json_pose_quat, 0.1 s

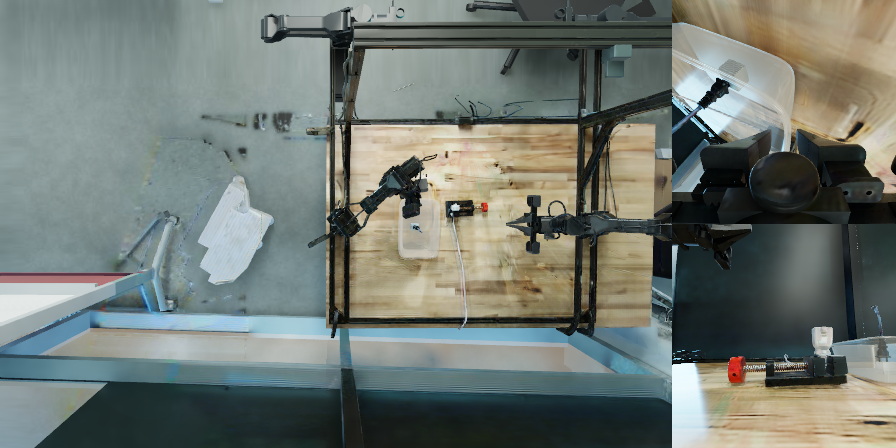R 286 78 53, 58 -40 -71, 1 87 -49, 27. Camera -13 84 2009, 0 -5 -100, 100 0 0
{"arm": {"position": [0.286, 0.078, 0.053], "rotation": [0.295, -0.073, 0.922, -0.240], "gripper": 0.027}}

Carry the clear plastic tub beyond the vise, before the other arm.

{"arm": {"position": [0.286, 0.076, 0.049], "rotation": [0.296, -0.070, 0.922, -0.240], "gripper": 0.022}}
